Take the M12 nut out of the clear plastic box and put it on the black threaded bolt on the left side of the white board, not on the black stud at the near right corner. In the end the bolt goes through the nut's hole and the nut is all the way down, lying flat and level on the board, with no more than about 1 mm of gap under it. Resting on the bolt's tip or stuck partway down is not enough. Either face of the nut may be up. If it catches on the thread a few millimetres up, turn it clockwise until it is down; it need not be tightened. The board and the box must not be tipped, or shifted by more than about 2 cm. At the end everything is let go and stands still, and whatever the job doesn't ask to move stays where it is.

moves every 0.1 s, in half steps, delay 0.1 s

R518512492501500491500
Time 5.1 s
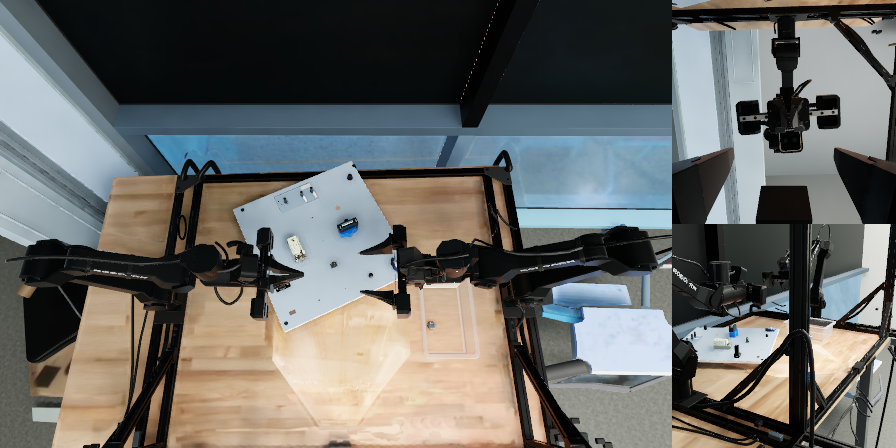C568 R505709306401513498502497400080

R539524486500500481500
R566546474499500458493
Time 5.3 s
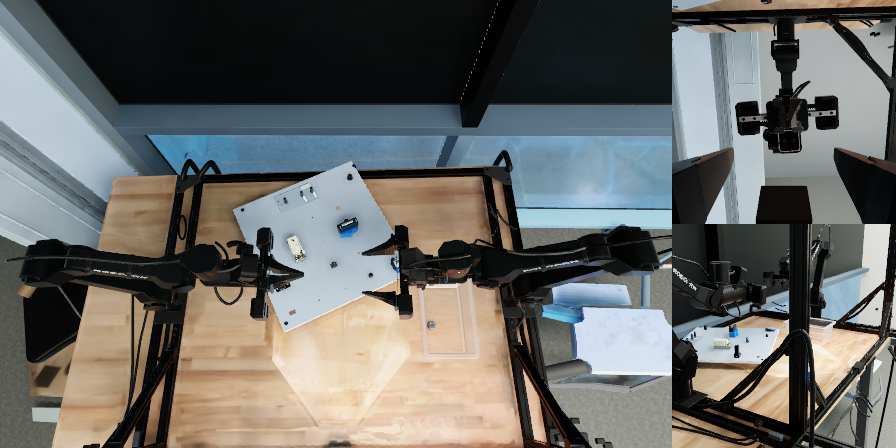C568 R508710305402518498502498400080

R585560467498500441493
R590560465500502430485
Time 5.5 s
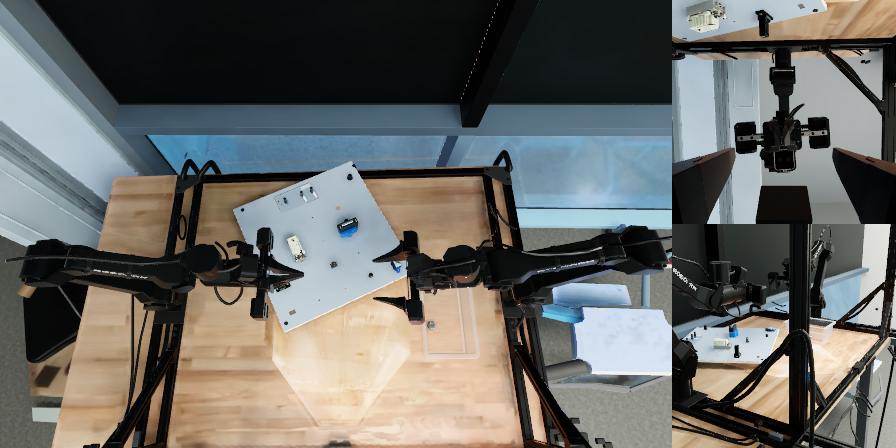C568 R517716302407538498502497400074

R589558467500502426488
R587554468498502425483
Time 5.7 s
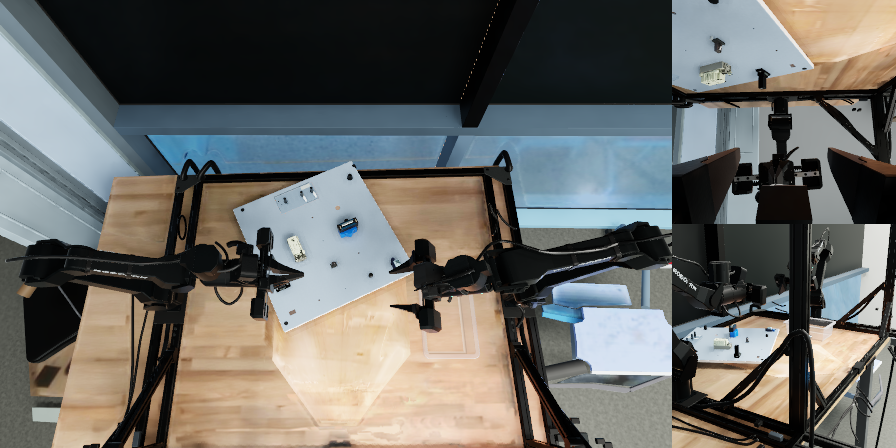C568 R527722298420560499500498400064

R584554468499502423488
R587562468499500423484
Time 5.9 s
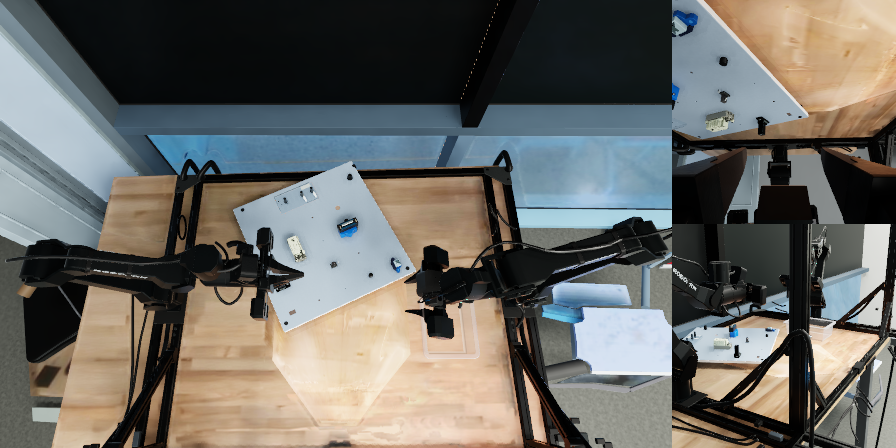C568 R536727295439579499498497400054

R587566468499500423489
R575584475498500429491
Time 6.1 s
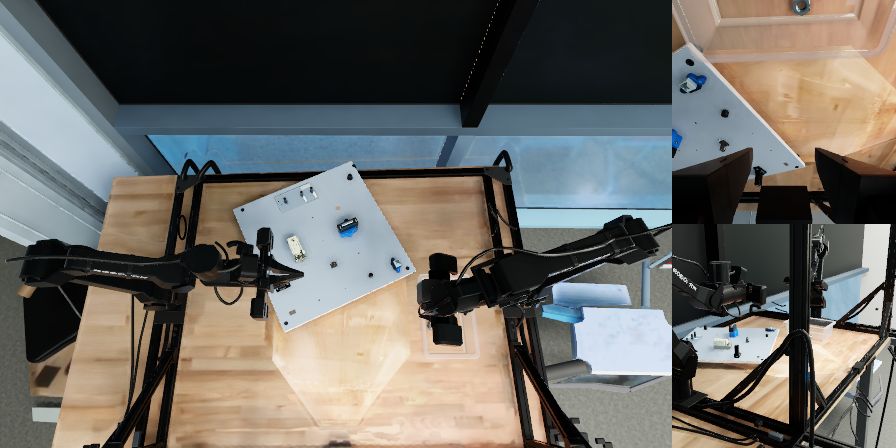C568 R546733292462592499498498400044

R563596479499500439500
R539586488501502463500
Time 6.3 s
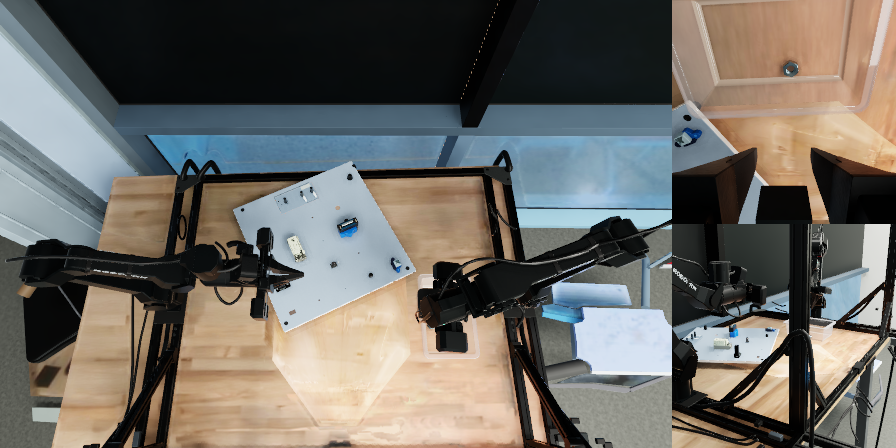C568 R552742290483599498497497400041

R520566493499500486500
R507534500
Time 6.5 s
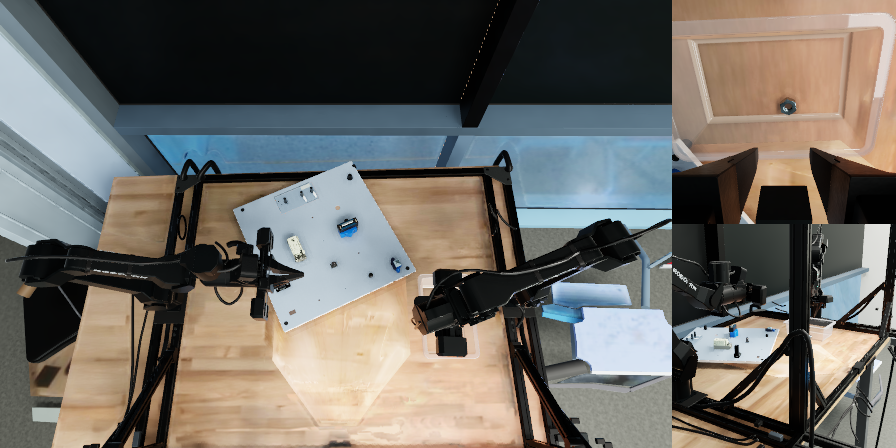C568 R555748289489599498496498400041

R502512501
hold
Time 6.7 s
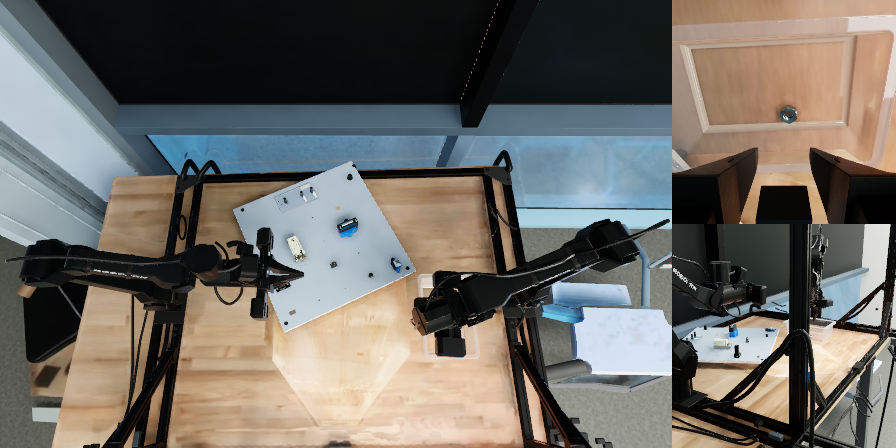C568 R555750289490599498496498400041

hold
hold
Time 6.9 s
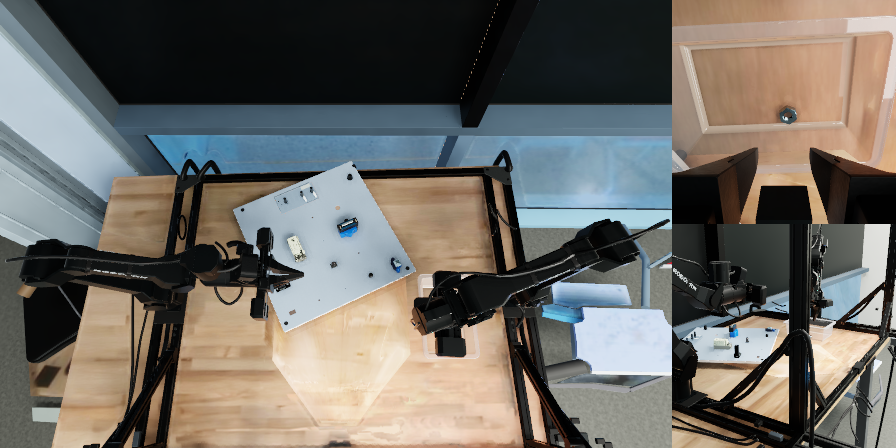C568 R555750289490599498496497400041

R499524497
R501552494
R501568494
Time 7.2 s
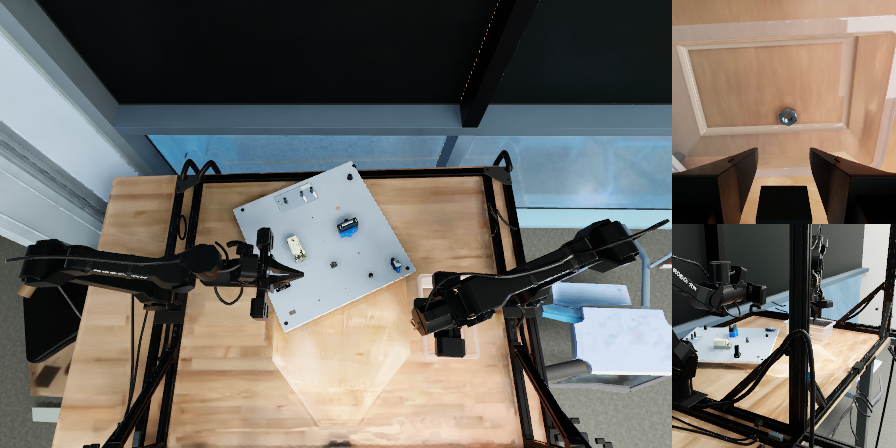C568 R555755289489599498497497400041

R499570497
R498554499
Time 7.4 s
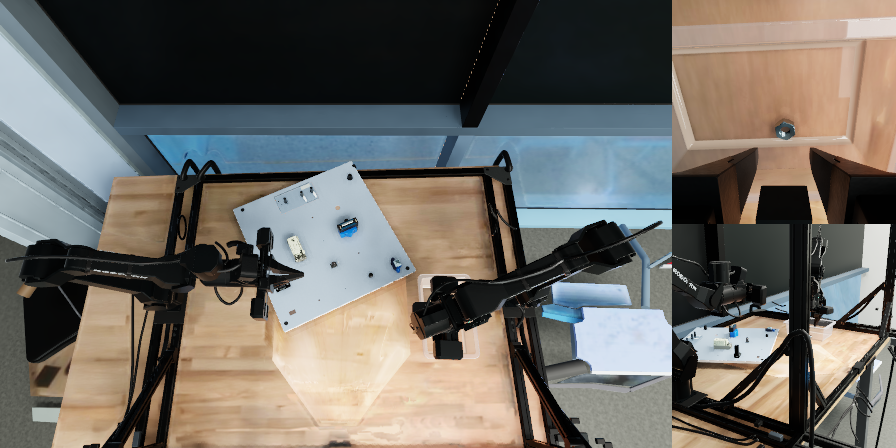C568 R555762288489599498497497400041

R499542502
R500520500
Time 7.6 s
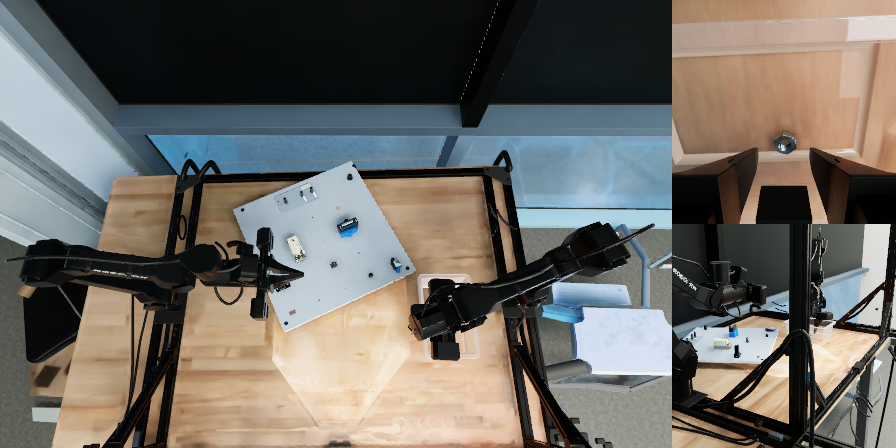C568 R555766288489599498497497400041

R500506500
hold
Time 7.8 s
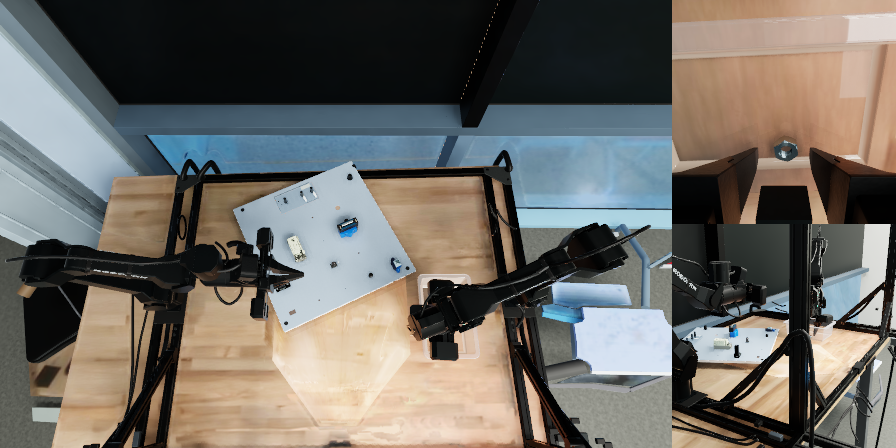C568 R555767288489599498497497400041

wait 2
R500504500
R498506499
R499508502
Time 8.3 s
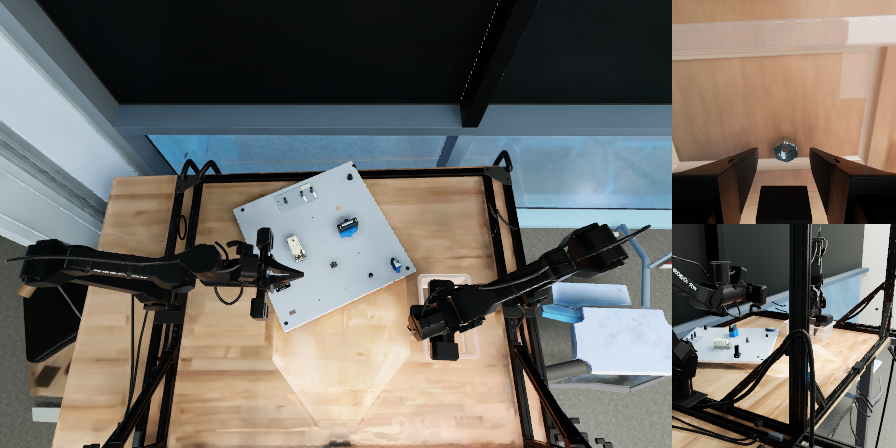C568 R555767288489599498497497400041

R500508500
R500508500
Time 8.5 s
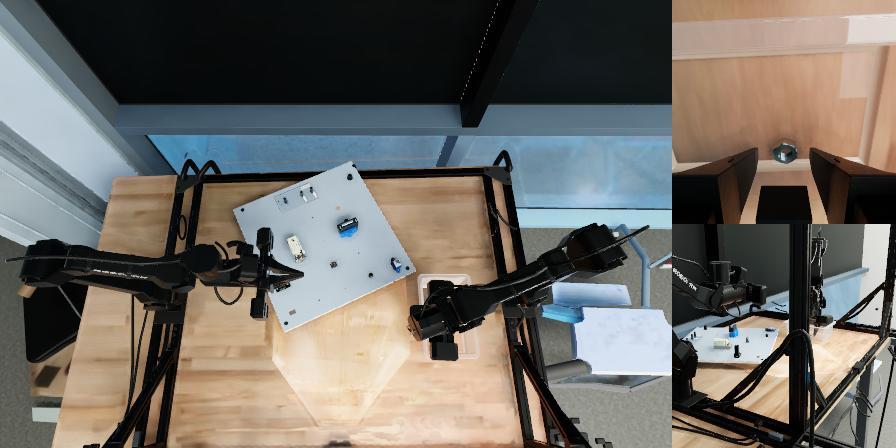C568 R555768288489599498496497400041

R500508500
R500510500
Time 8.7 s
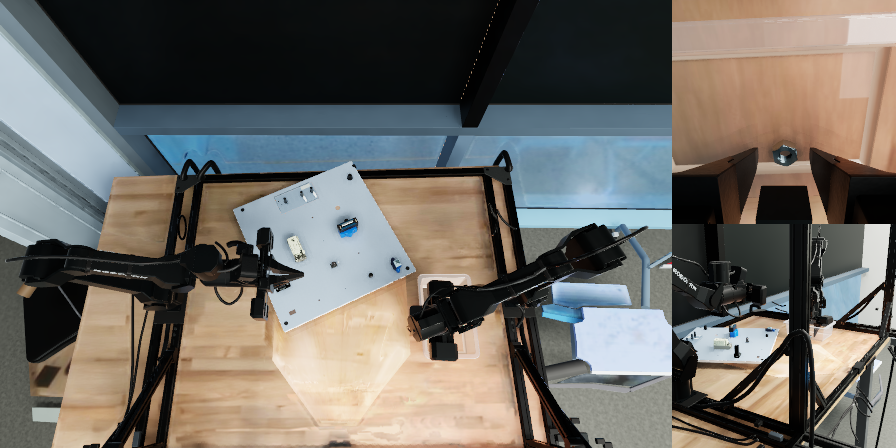C568 R555769288489599498497497400041

R500510500
R502508501
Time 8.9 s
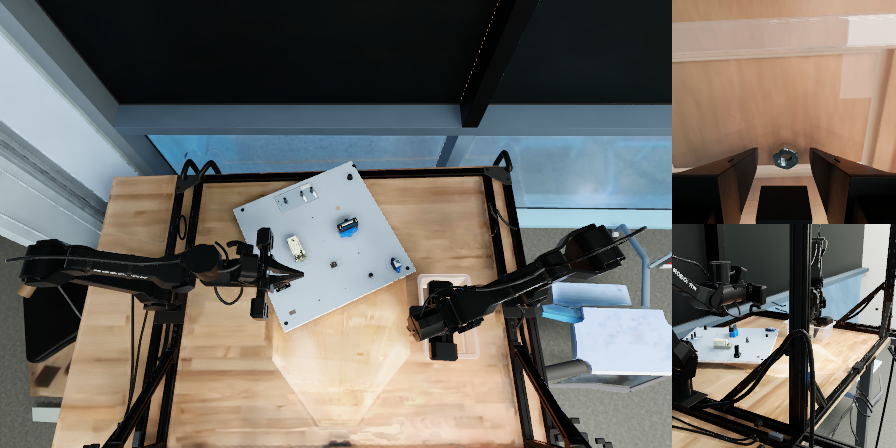C568 R555769288489599498497497400041

R500506500
R500500500
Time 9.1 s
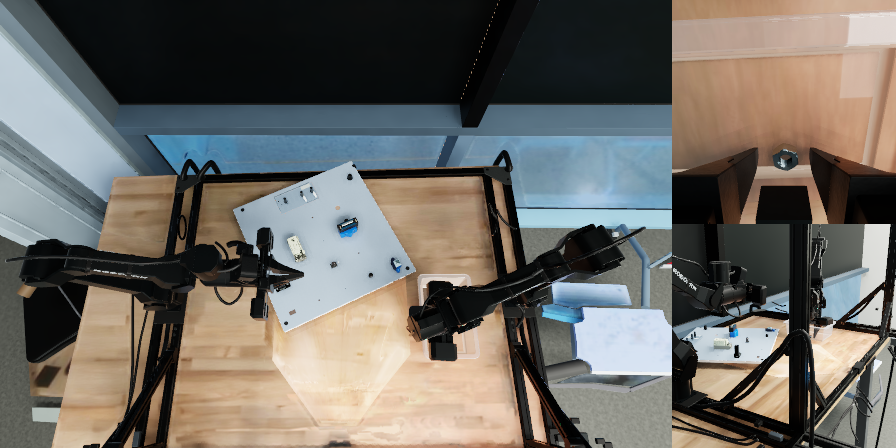C568 R555770288489599498497497400041

hold
R498498499
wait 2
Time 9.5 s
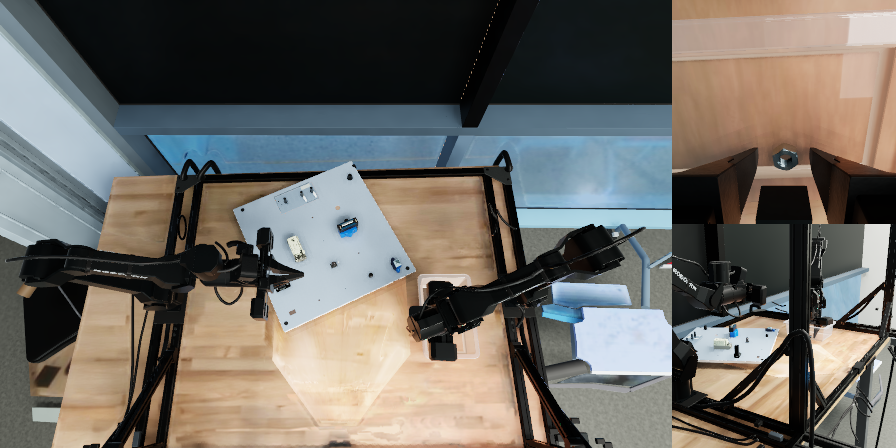C568 R555770288489599498497497400041

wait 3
R498500499
R498500499500500500460
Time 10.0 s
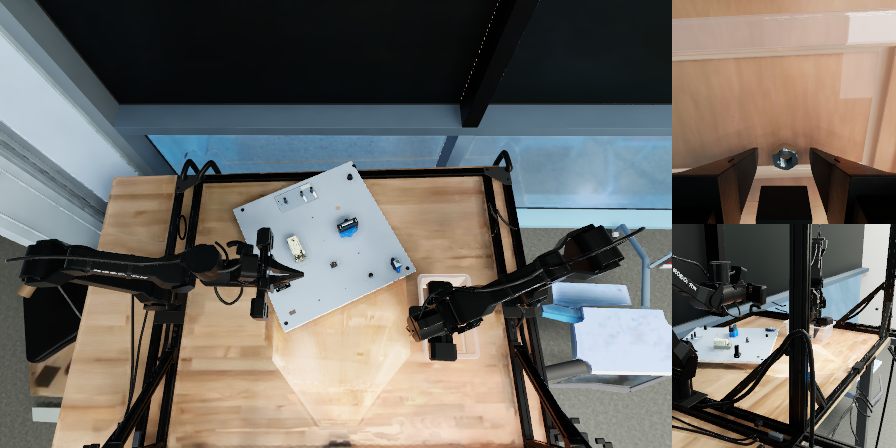C568 R555770288489599498497497400041

R498498499499500502460
R498498499499500502473
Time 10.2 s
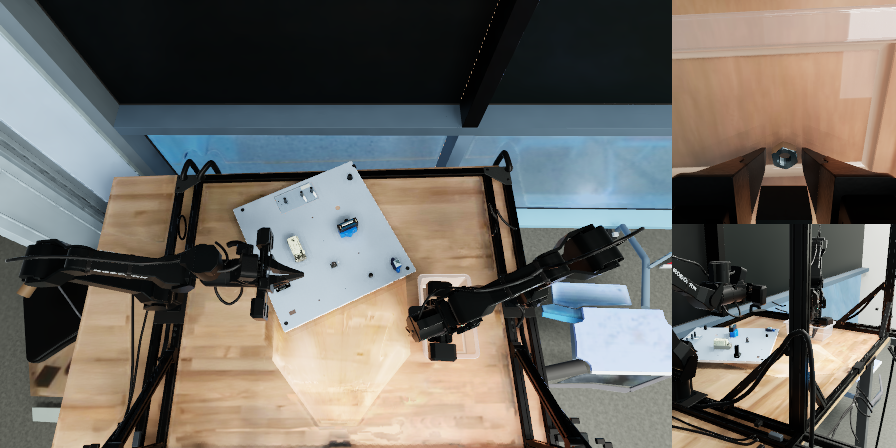C568 R555770288489599498497497400020

R500500500500500500482
R500500500500500500482
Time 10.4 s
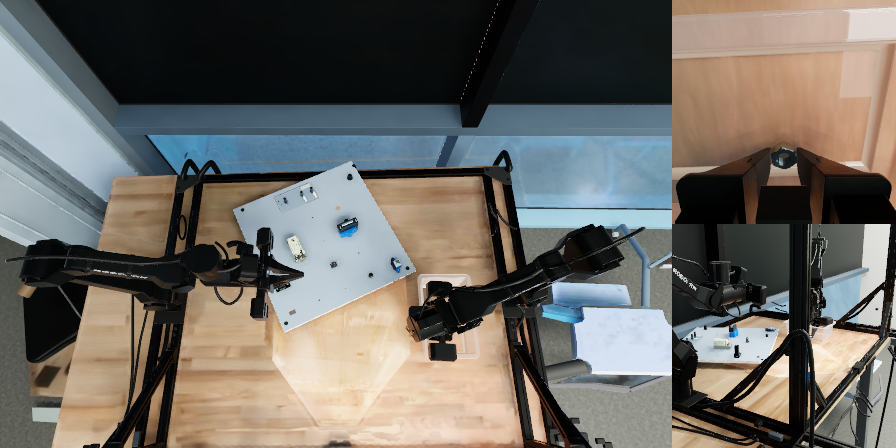C568 R555769288489599498497497400020

R497498501500500500482
R498498499
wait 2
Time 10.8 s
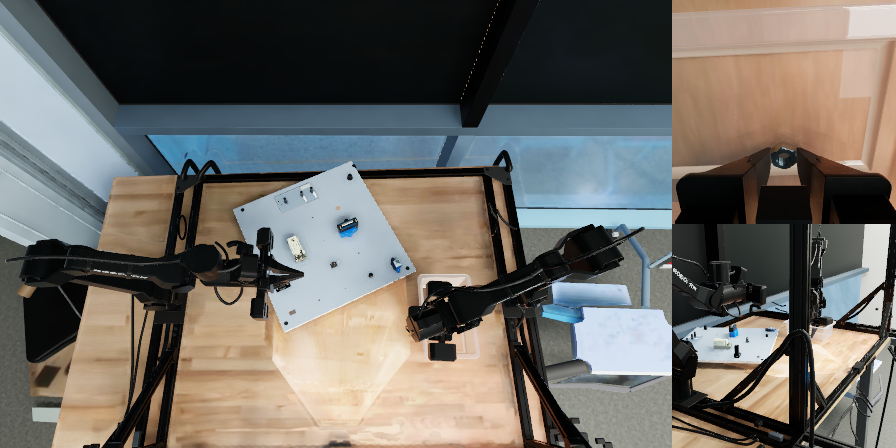C568 R555769288489599498496497400020

hold
R502472504
R504444505
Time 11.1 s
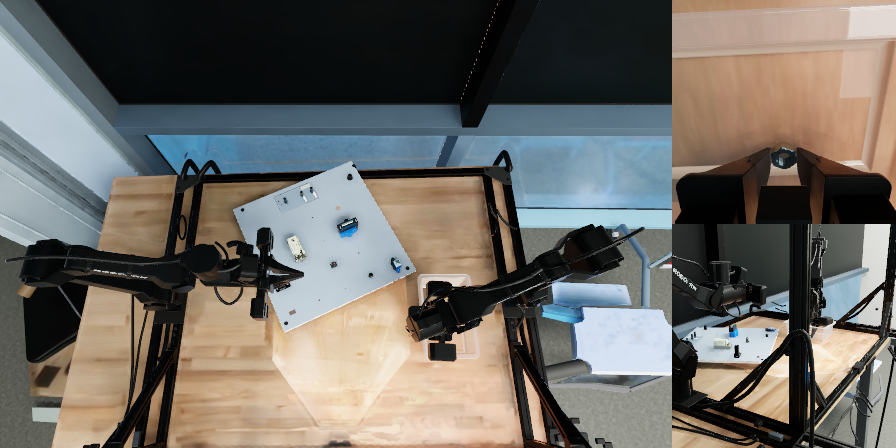C568 R554768288489599497496497400020

R508408507500496500490
R510388511500490500490
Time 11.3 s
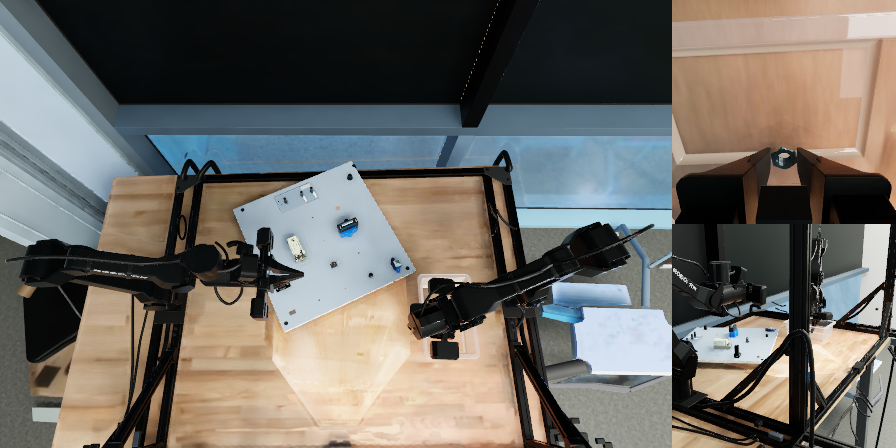C568 R555760289489599498497497400020

R490406520500470500490
R476434528500454500490
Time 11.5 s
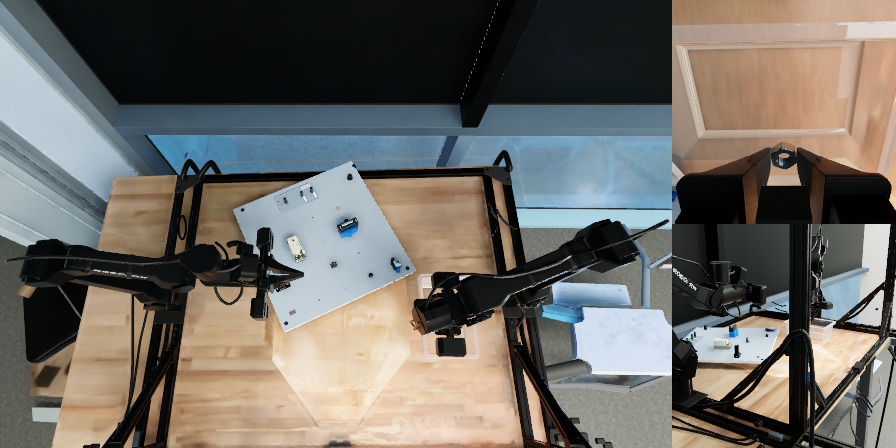C568 R555749291490599497504497400020

R451470539502434501490
R437496547503420499490
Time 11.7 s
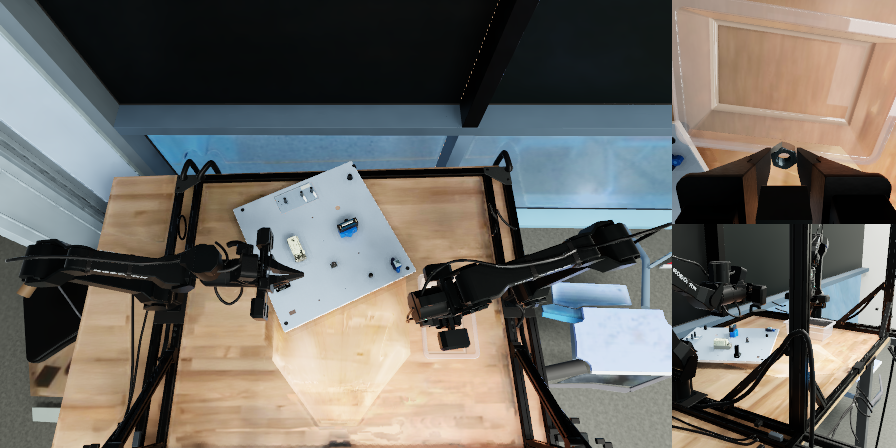C568 R551745295491599495525497403020

R432510548504414498490
R436512546503412499490
